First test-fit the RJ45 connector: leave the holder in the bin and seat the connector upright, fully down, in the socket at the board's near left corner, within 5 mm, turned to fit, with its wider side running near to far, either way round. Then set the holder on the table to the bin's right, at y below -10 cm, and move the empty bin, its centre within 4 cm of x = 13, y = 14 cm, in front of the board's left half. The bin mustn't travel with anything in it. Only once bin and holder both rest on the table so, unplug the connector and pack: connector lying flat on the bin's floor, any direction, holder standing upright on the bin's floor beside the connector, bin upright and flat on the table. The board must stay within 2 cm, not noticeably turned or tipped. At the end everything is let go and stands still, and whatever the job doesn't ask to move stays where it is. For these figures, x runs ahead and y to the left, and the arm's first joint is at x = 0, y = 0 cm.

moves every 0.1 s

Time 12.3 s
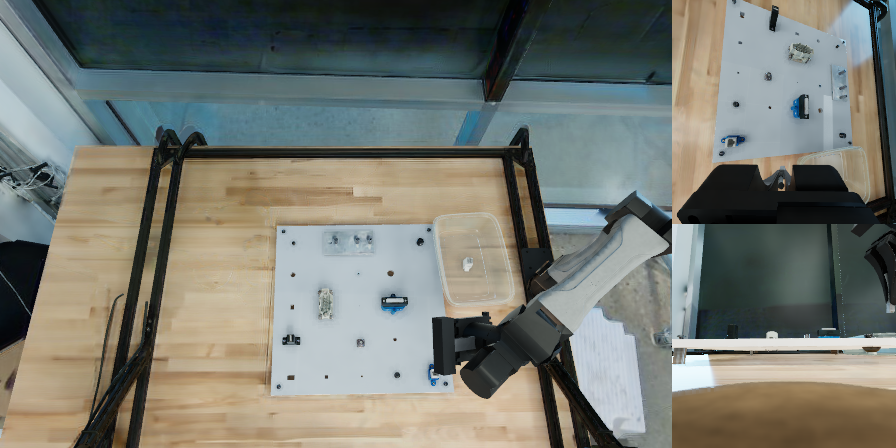C566 R558731292454585527501470596007

R478491458500497499494
R478491458500497499494
R486492468
R489494473497499501494
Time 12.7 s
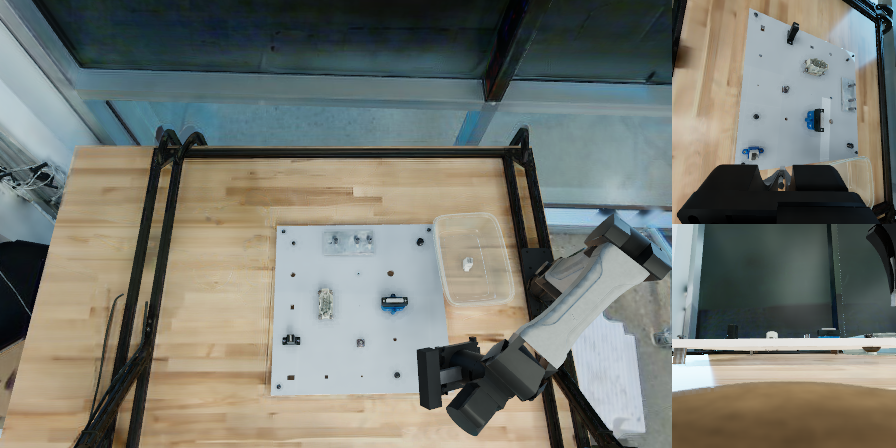C566 R552732281455584528498467594007

R491497477496499501494
R489498474496499501494
R489499473496498501494
R490496476495499502494
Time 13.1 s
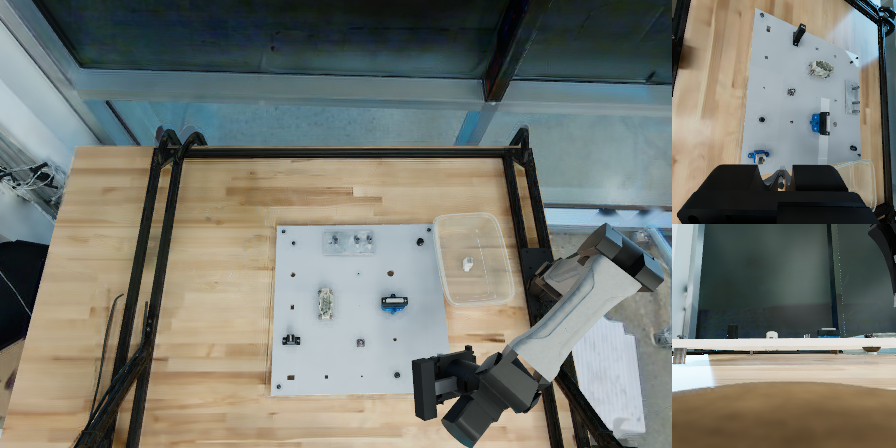C566 R550734277455584530497465594007

R494497480495499502494
R495498482495499502494
R496501483495499501494
R496504483495499501494
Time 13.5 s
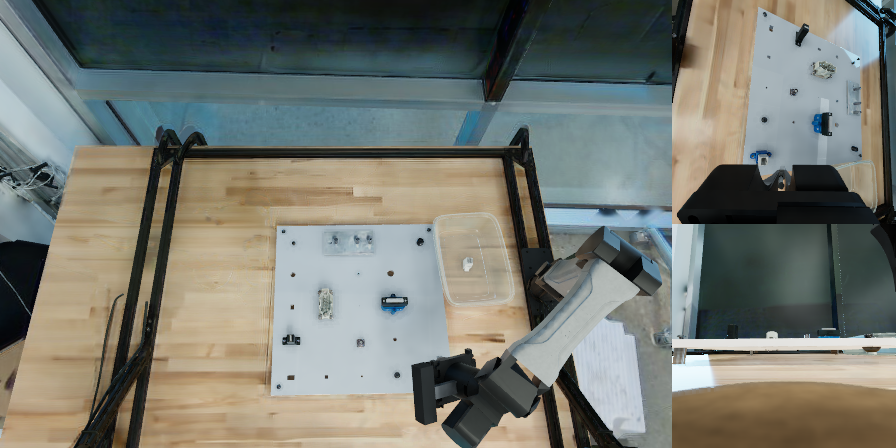C566 R550734277455584530496465594007

R497505483495499501494
R497506483494499501494
R497505484495499501494
R497504485495500501494
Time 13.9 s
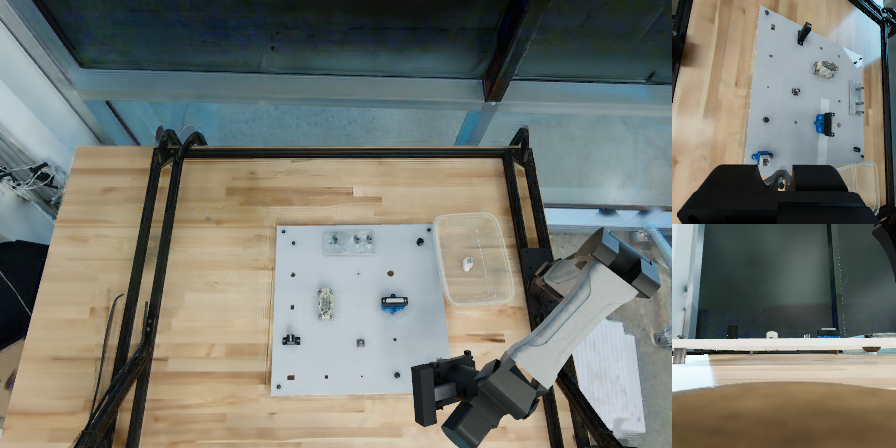C566 R550736276455584530496465594007

R497502485495500501494
R497501485495499501494
R497501486495499501494
R497501486495499501494
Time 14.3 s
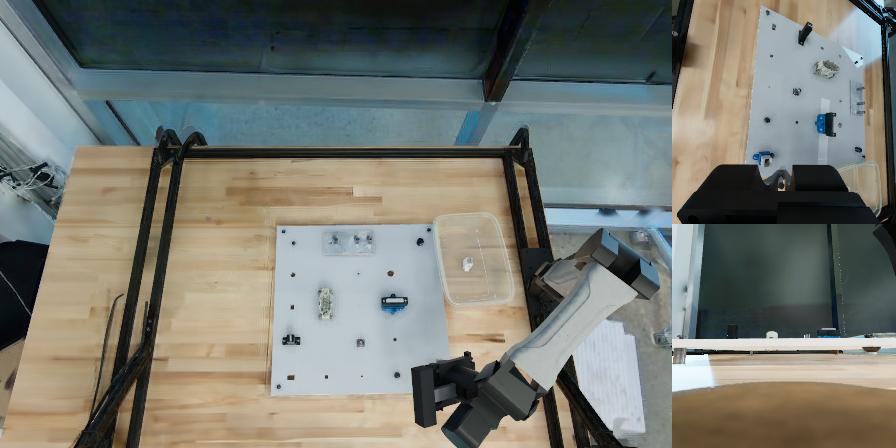C566 R550736275455584529496465594007

R497501487495499501494
R498500490496500500494
R498499492496500500494
R499498494497500499494
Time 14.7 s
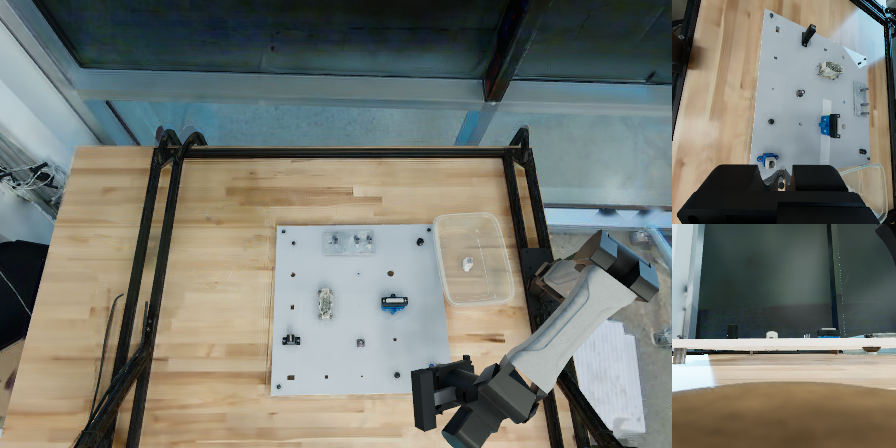C566 R549737274454584528496467594007

R499497495
R499497496
hold
hold
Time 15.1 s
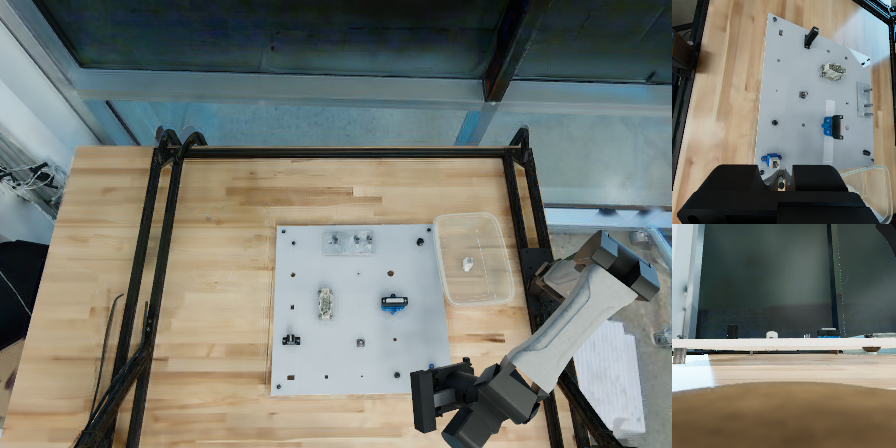C566 R549736272454585526496469595007

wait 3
R501500502
R501500502
R501500502
R501500502
R501500502
R500501499
R499502496
R499503496501500499494
R500504498
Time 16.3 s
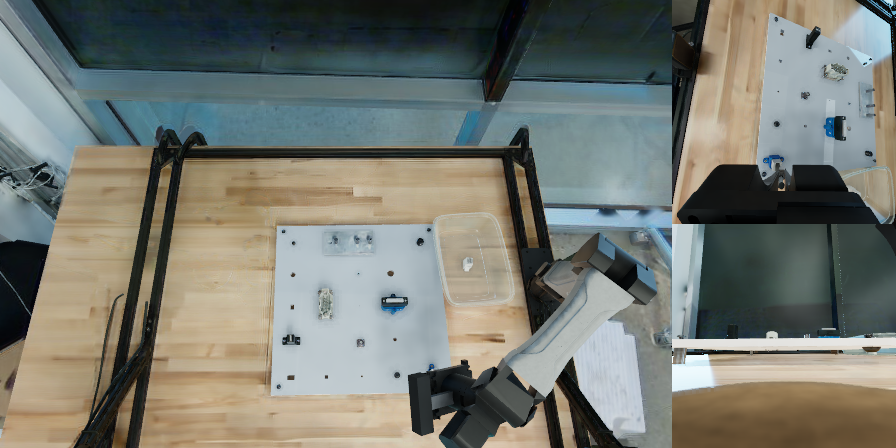C566 R548737271455585526496469595007

R502505500502499498494
R503506500502499497494
R503508500503499497494
R503509500503499497494
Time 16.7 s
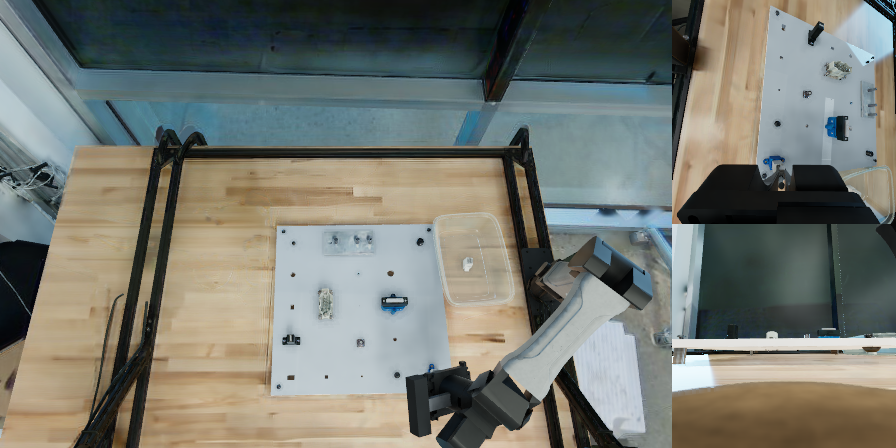C566 R548739271456586527496468595007

R503508501503499497494
R503508501503499497494
R503505501502499498494
R503504501
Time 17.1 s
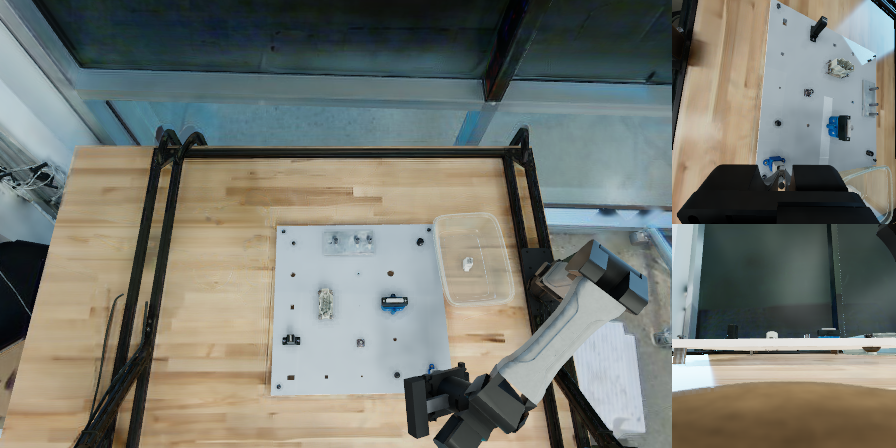C566 R549740271457586529495466594007

R503504501
R503504500
R503504501
R502504501
R502504501
R502504501
R502504501
R502503501
R502504501
R502503501
R502503501
R502503501
R502503501
R502503498
R502502494
R501502491
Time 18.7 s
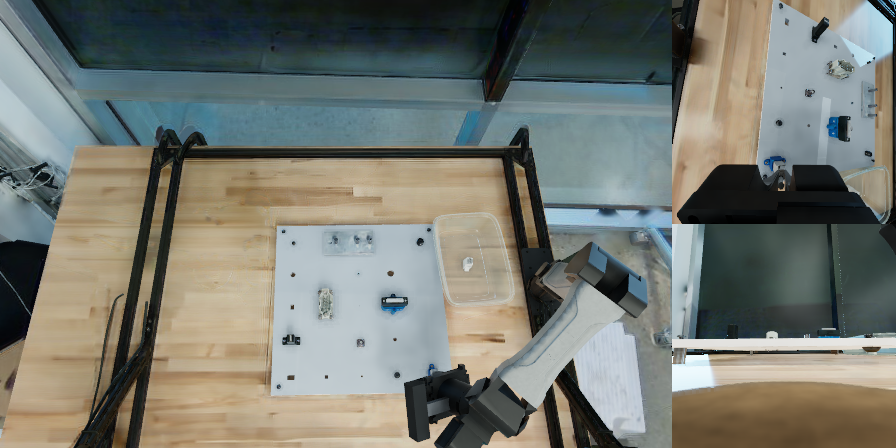C566 R549741270457585530494464593007

R500502488
R499500491495502502494
R499500492489503506494
R499500491485504509494
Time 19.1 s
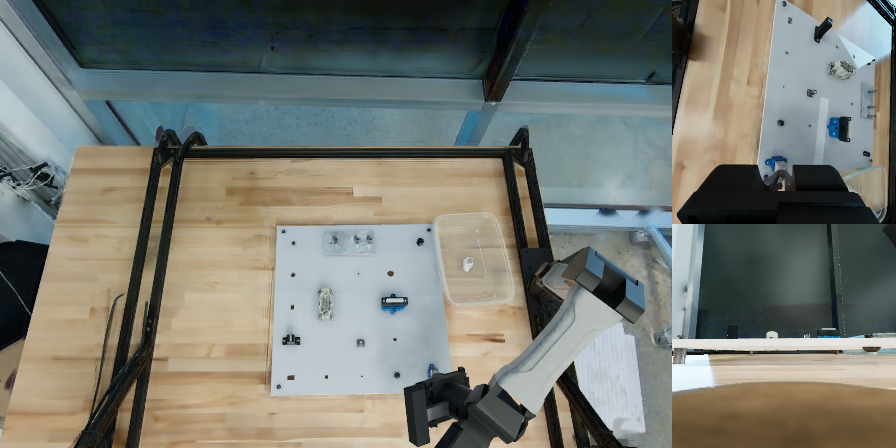C566 R549741270457585530493464593007

R499500491482504512494
R499501491481504512494
R499501490480504512494
R499502491481503511494
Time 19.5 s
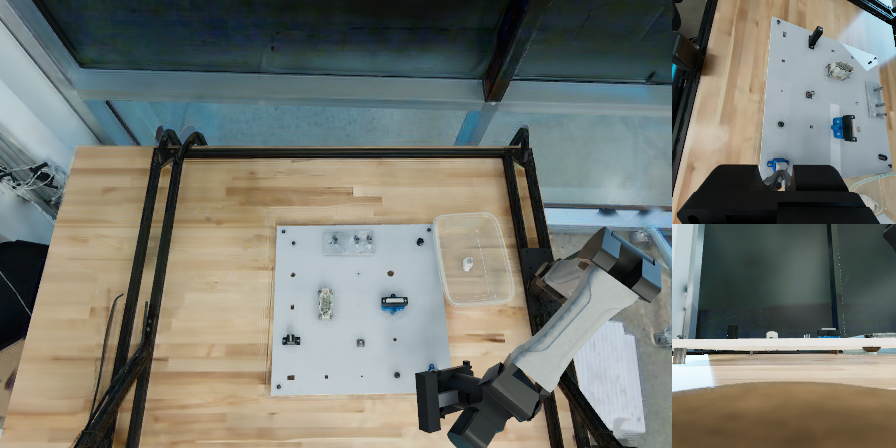C566 R549741270449583522498473596007

R499502492481503510494
R499503493481502509494
R499504494481502509494
R500504495482501508494
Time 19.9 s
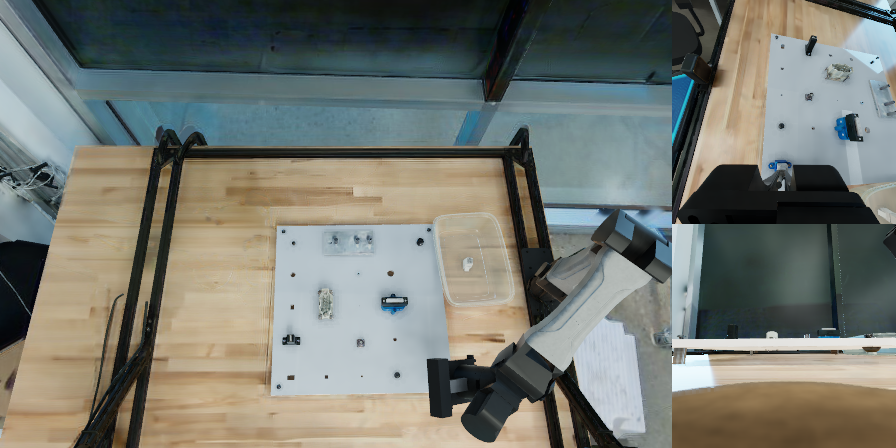C566 R550741271439578511501486599007

R500505494482500507494
R501505496483500506494
R501505498485499505494
R501504497488499503494
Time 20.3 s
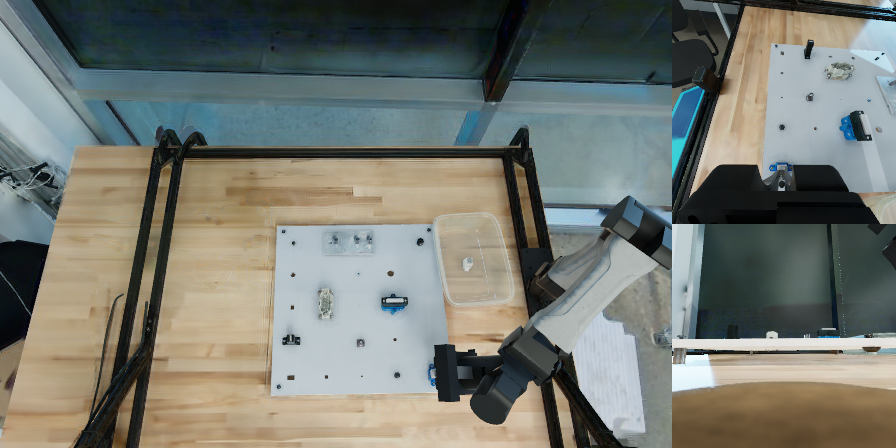C566 R550742272434575504502496600007

R501502497491499501494
R501501497493499499494
R502500497494499499494
R502500497494499499494
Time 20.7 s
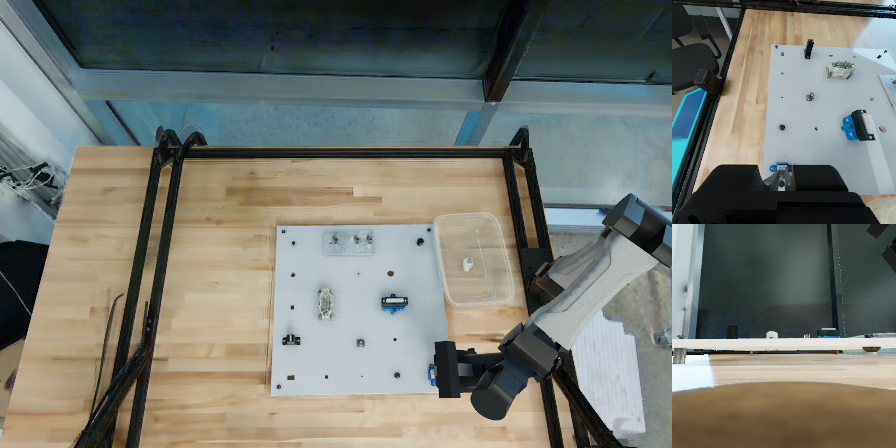C566 R550743272433574502502499600007

R501500497494499499494
R502500497495499499494
R502500497496499499494
R502499497496499500494
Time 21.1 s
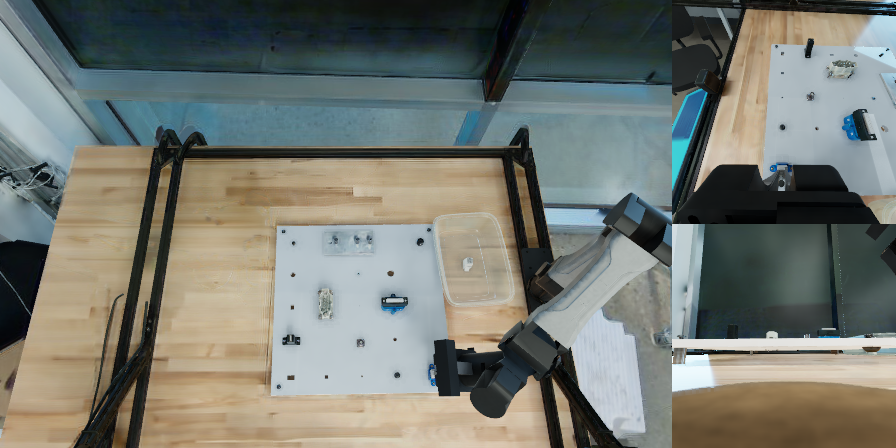C566 R550743272433574501502500600007

R502499497496499499494
R502499497496499499494
R502500497496499499494
R502500497496499499494
R502499497496499499494
R502501499496499499494
R502502500496499499494
R502502500496499499531
R502502500497499499531
R502502499497499499528
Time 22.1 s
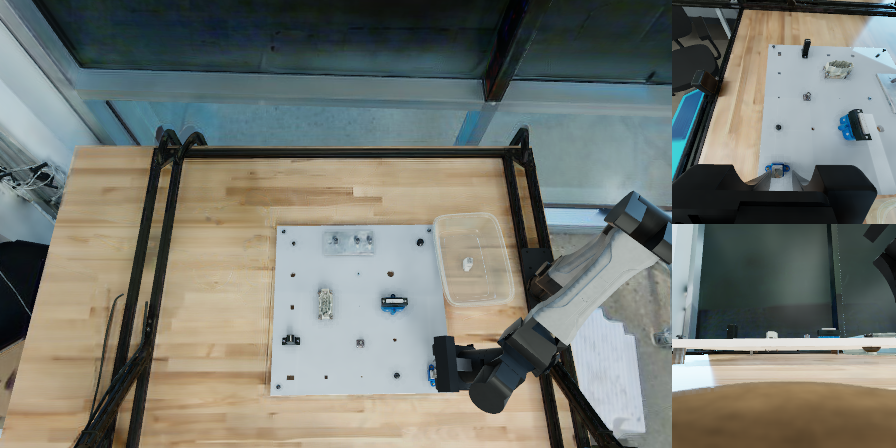C566 R550743273434575500501501600035

R502503495495499499507
R497496497497501502500
R493491498498502504500
R493490499499502505500
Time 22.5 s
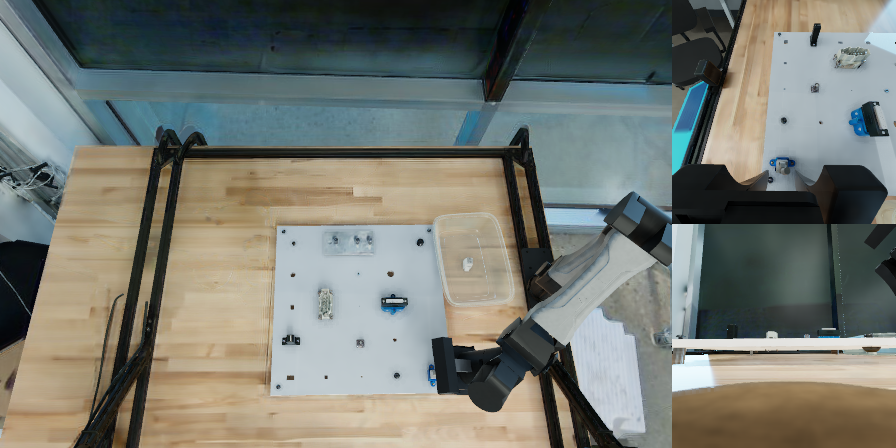C566 R552746272437577496499504600038

R494491501500502504500
R494492502500502504500
R495492502501502504500
R506487506502503502500
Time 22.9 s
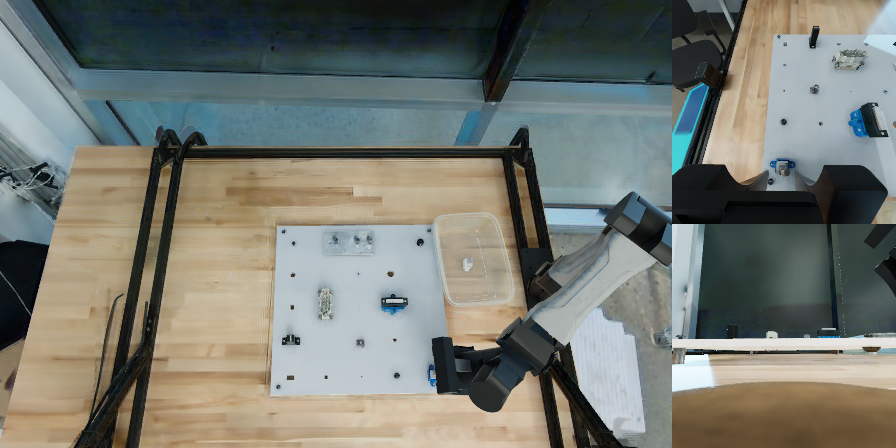C566 R551745272435576497501505600038

R518483509503503500500
R528478514503500499507
R533478519504498497507
R533482531505497496505
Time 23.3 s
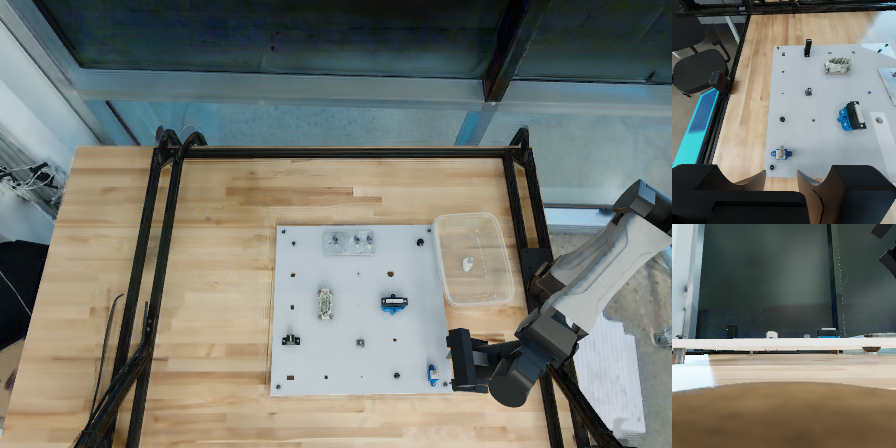C566 R555738273433574495501507600045

R533490541507497494500
R532498545508496492500
R533507550509496488500
R533512552508496485500
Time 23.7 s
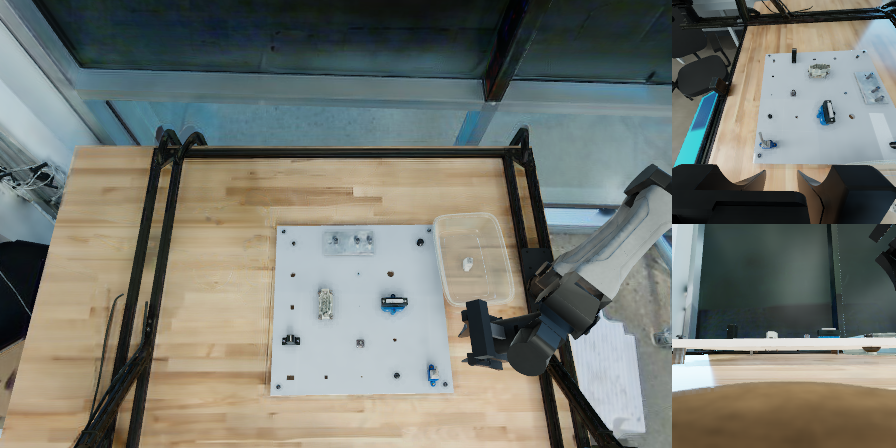C566 R561730284432573495502508600045

R533515548506495484500
R533517547505495482500
R533519545504495481500
R532520541503495481500
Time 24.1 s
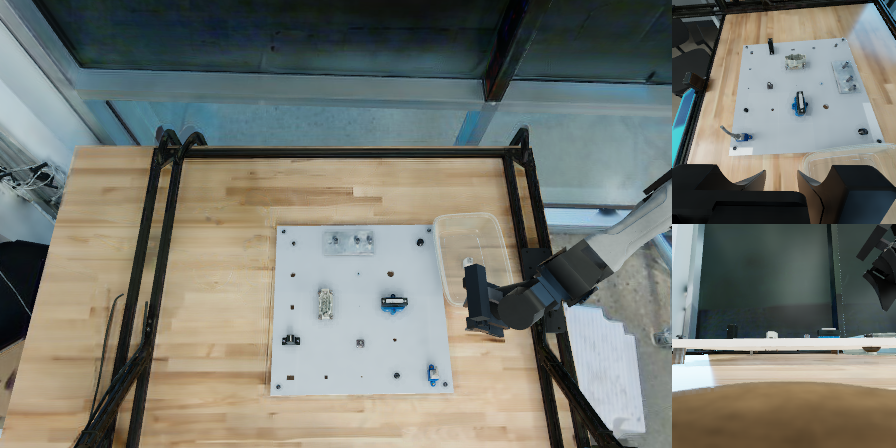C566 R565730299437578499507508599045

R533520540502494481500
R532520539501493481500
R531519535500493482500
R530518533499492482500
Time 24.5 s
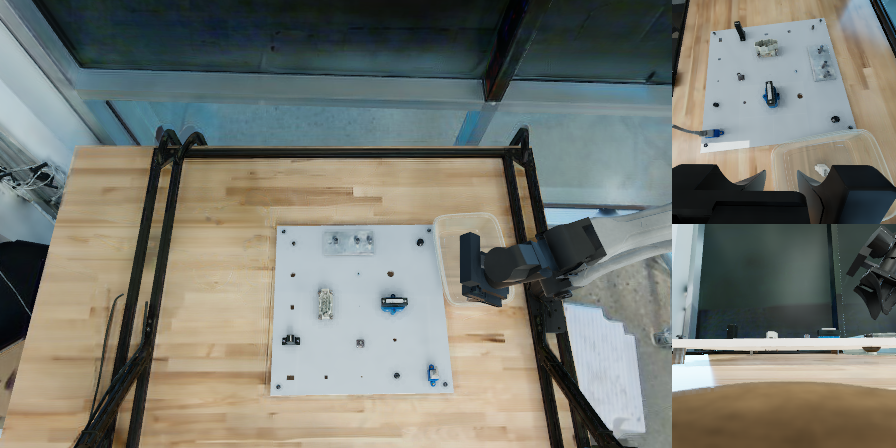C566 R568732314445584503514506599045

R530518532498492482500
R528516531497492483500
R524516529498492485500
R519515524498491486500
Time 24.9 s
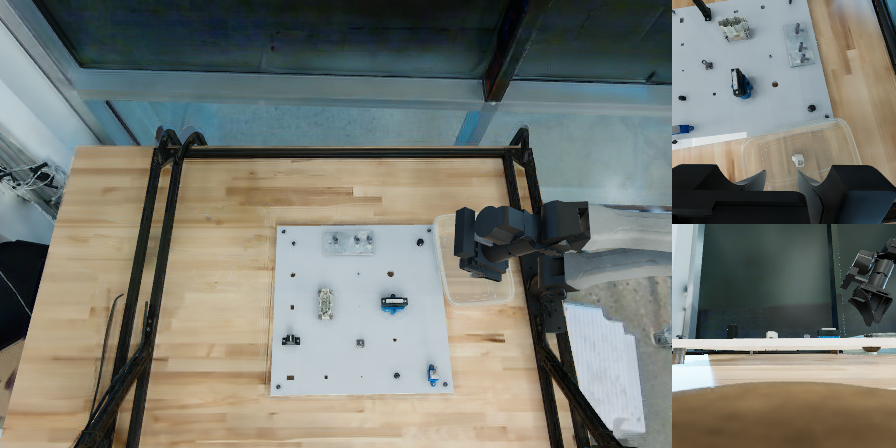C566 R573735328454589505519504598045

R515512520498492489500
R512510516498492491500
R509506510498493493500
R508508503497494494500
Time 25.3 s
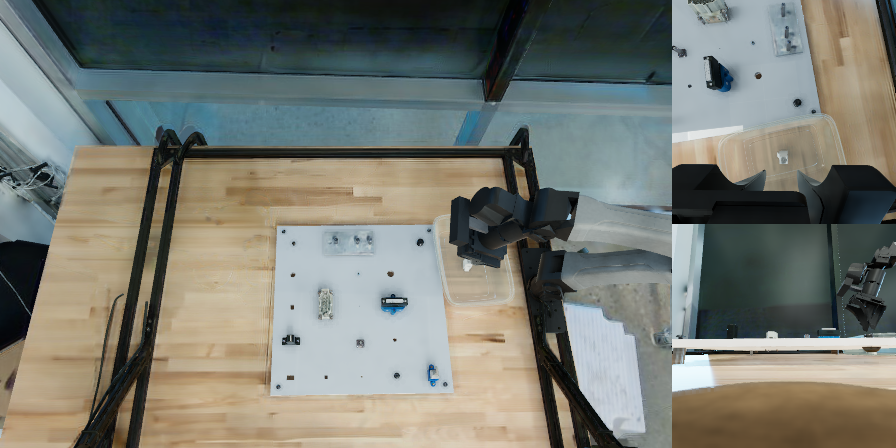C566 R575738335460592506518502598045

R507510499496495495500
R507512497496497496500
R507514496496498496500
R507516495496498496500
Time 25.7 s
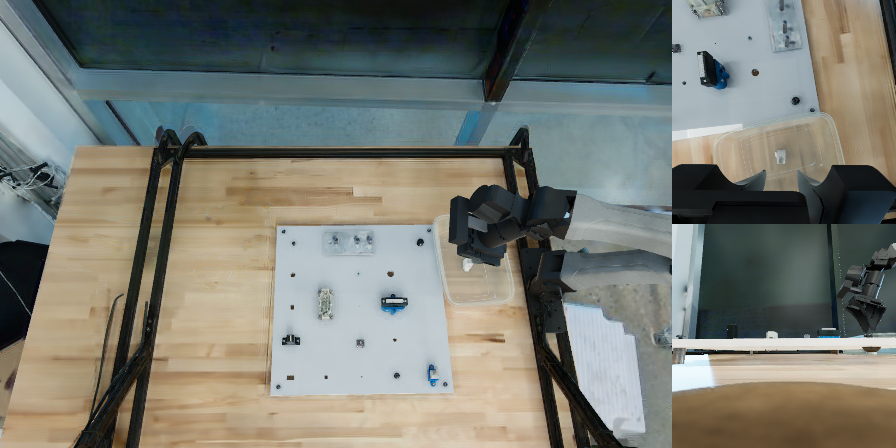C566 R576739336462592506518502598045

R507517496496498496500
R506517497496499496500
R505515496496499497500
R504512496496498497500
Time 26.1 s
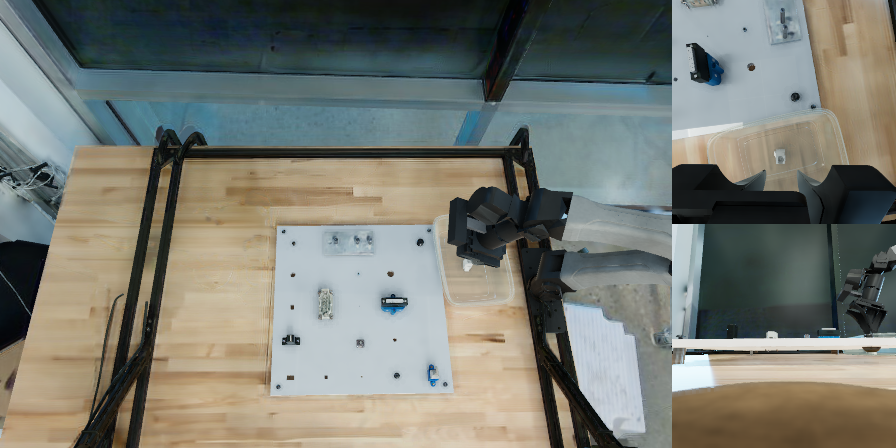C566 R577742336463593505520502598045

R504509495497498498500
R503508495497497498500
R504508495496497498500
R504508495496497498500
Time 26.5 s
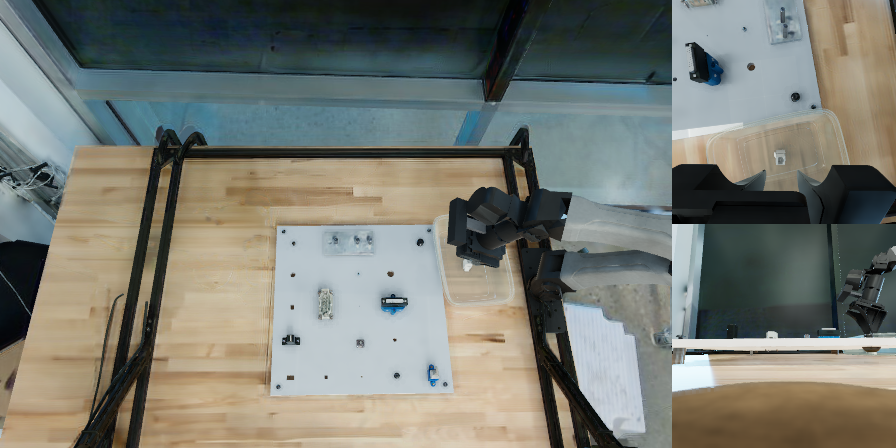C566 R577742336463593505519503598045

R504507495497498498500
R502504496498498498500
R501502498
hold
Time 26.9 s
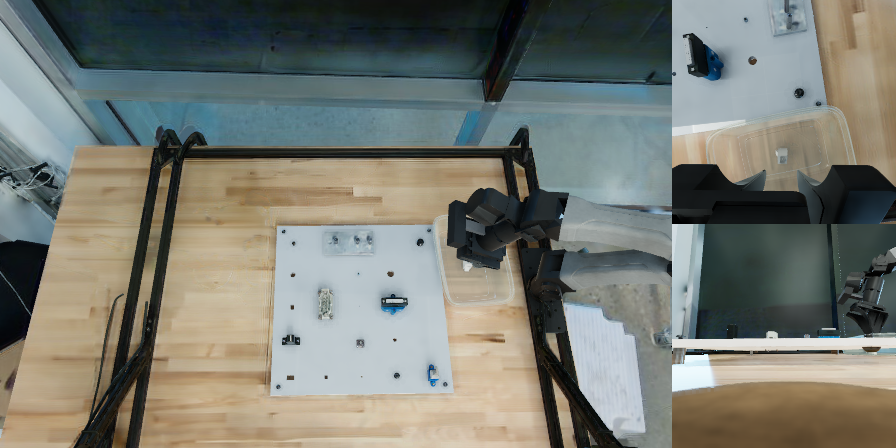C566 R578744335465594502518505598045

hold
hold
hold
R496505502501499501491
R491510504502497503491
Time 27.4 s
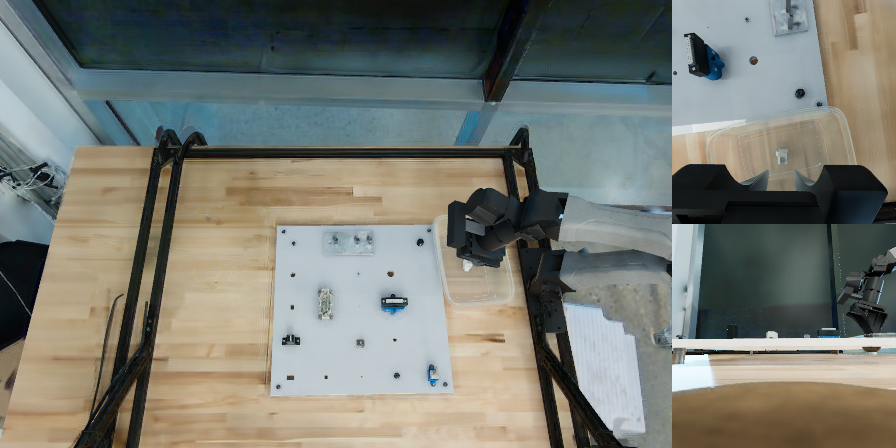C566 R577744335465594502517505598035

R491516504502496503500
R492516503502496502500
R493512503501497502500
R493509503
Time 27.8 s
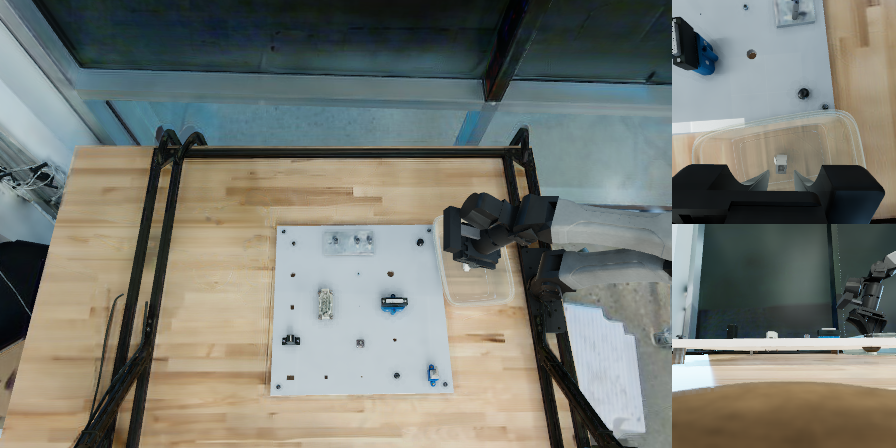C566 R577749336465594501514504599036

R494508502
R496508501
R499508500500500500500
R501508500
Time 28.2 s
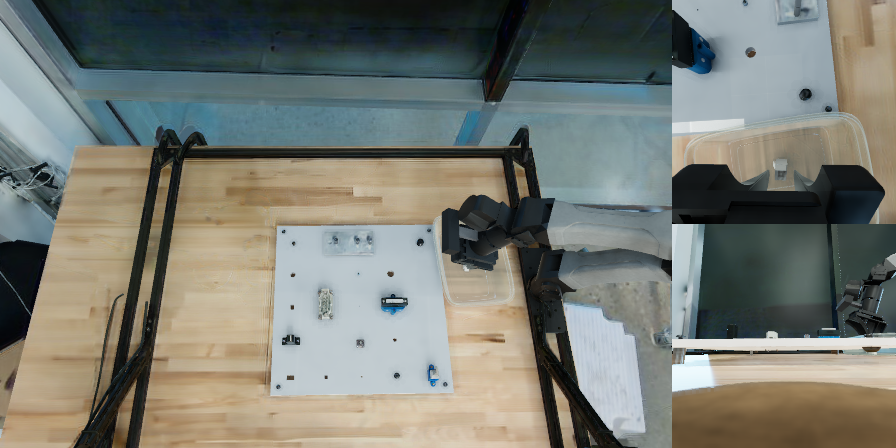C566 R576752336464593501513504599036

R502508500500500499500
R501505500
R500503500
R498501501
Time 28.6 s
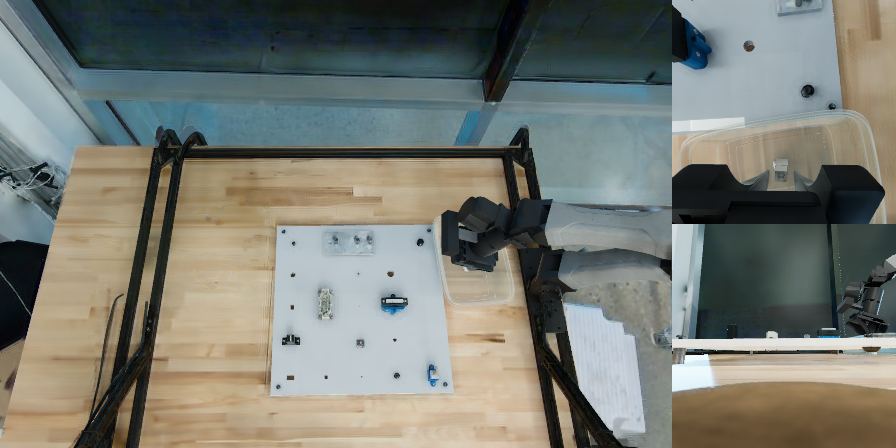C566 R577753335465594500513504599036

hold
R499501501500500500464
R500501501500500500464
R500500501500500500478
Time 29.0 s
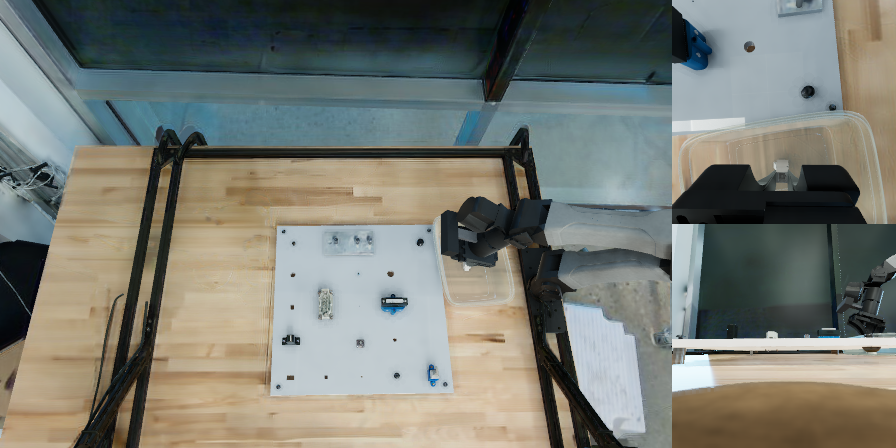C566 R577753335465594500513505599014

R500500501501500500487
R500500500501500500487
R500500501501500500487
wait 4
R505492498499500498490
R510484496498500496490
R510467496498498496490
R507449497499497497490
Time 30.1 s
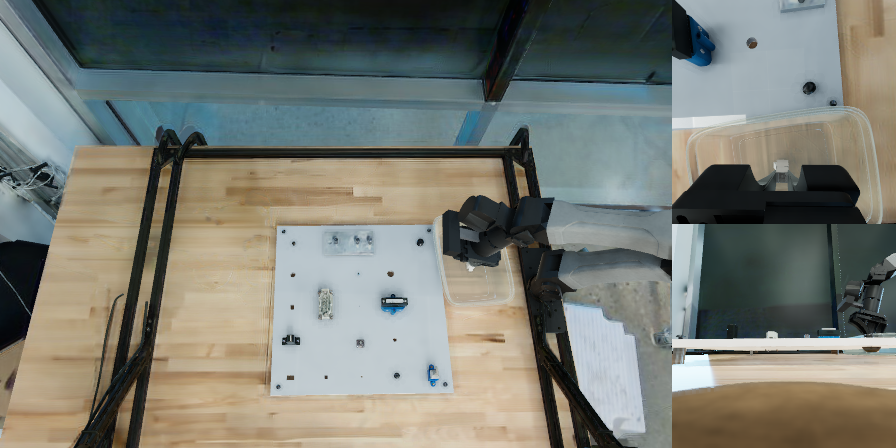C566 R578752335467595499513505599014

R498442512500496500490
R496445525499496501490
R499465534499497499490
R501482535498496498490
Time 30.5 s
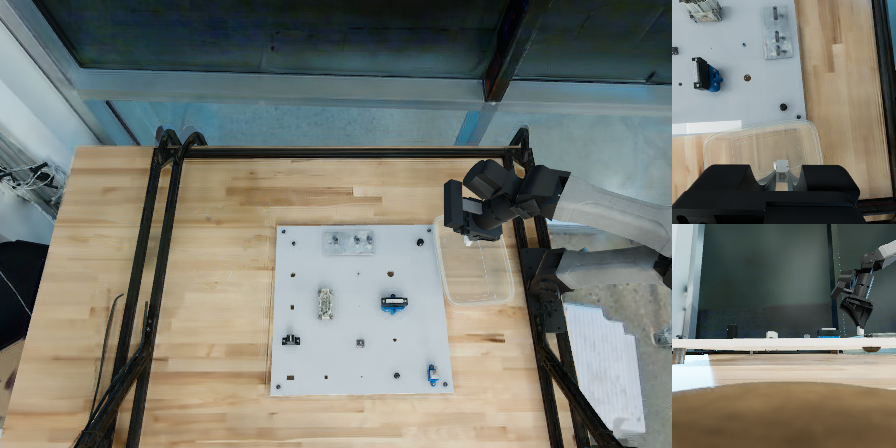C566 R574735345463593503512502599014

R499492533497495498490
R498492524497495500490
R494490528499498502490
R493490532499501502490
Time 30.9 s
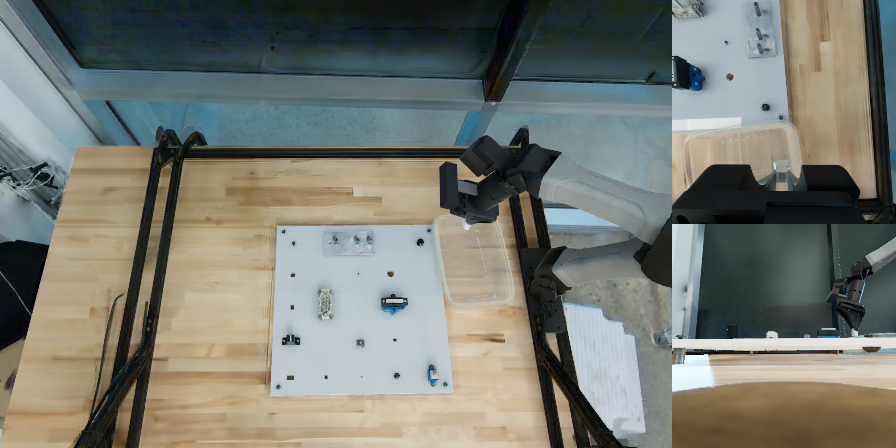C566 R574735354465594501511503599014

R492492541499505502490
R492493531500503502490
R490494531501504503490
R488495535502505504490
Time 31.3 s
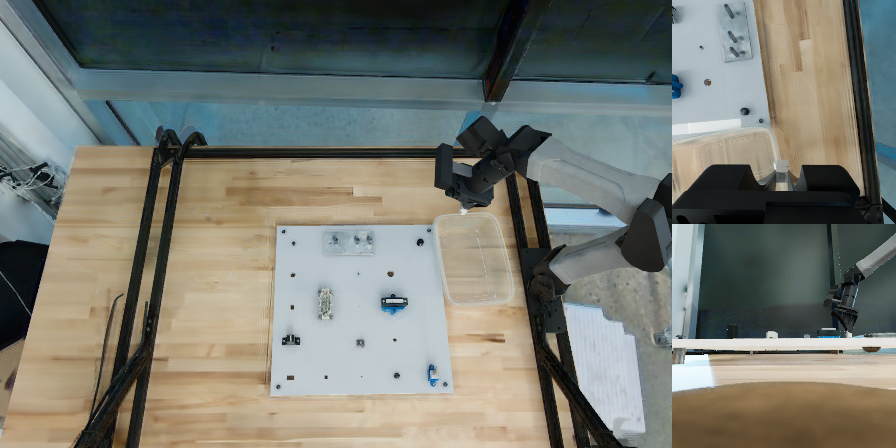C566 R573736365467594502517504598014

R486497546502507505490
R487508544503507505490
R487517536504504506490
R489513522503501505490
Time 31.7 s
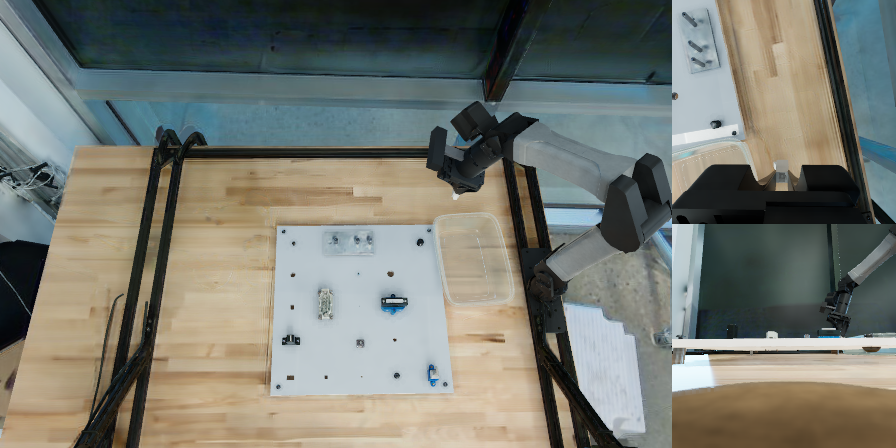C566 R570740376465594506524502597014

R492517513502500504490
R495521506
R497525503
R497518502
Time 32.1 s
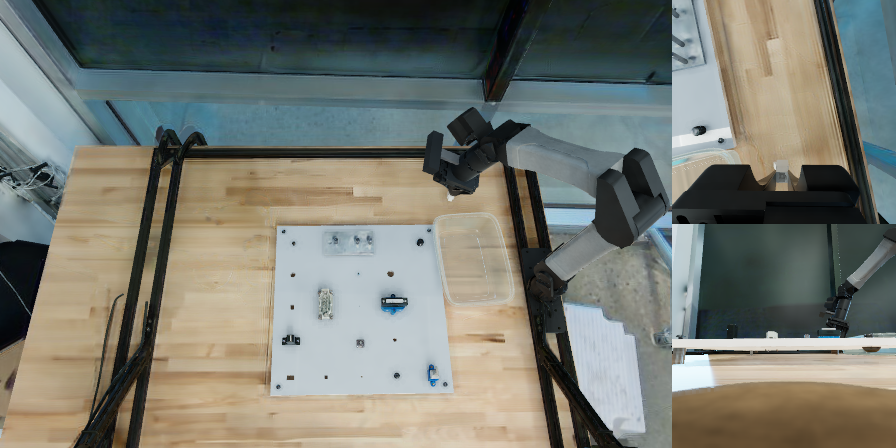C566 R570747378465593507524501597014

R497514502499501502490
R497510502
R499512500498501502490
R500512498497501501490
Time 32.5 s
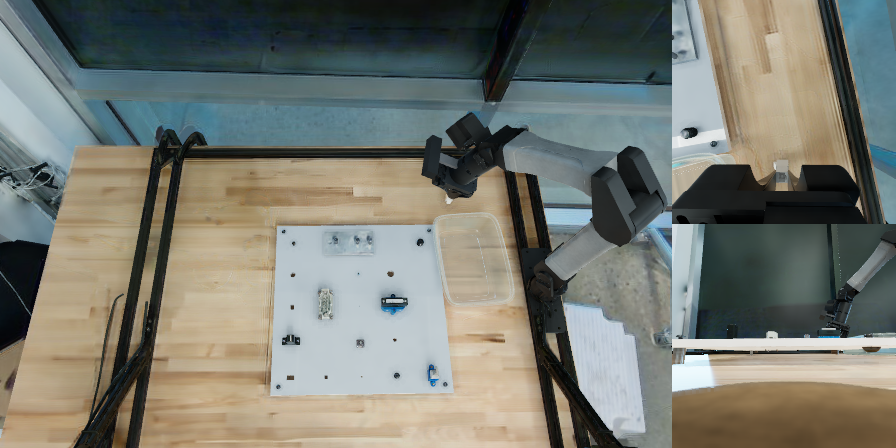C566 R570750378464593508524501597014

R500509499497501501490
R500508499497501501490
R501508498497501500490
R502509496496501500490
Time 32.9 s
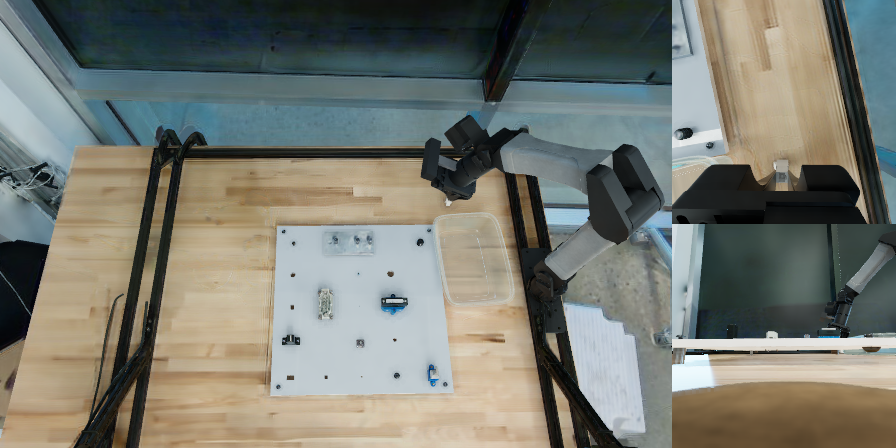C566 R570753377465593507524502597014

R503508495496501500490
R502506496496501500490
R501503498497501500490
R500502499
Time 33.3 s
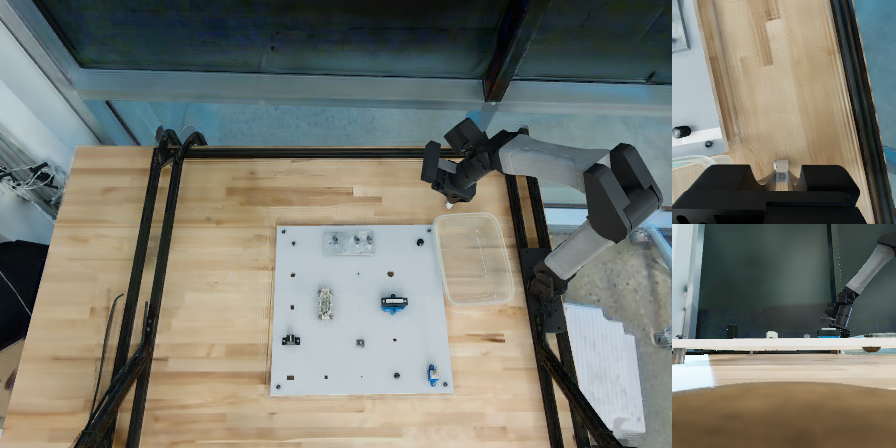C566 R570754377466594506524503597014

hold
hold
hold
hold
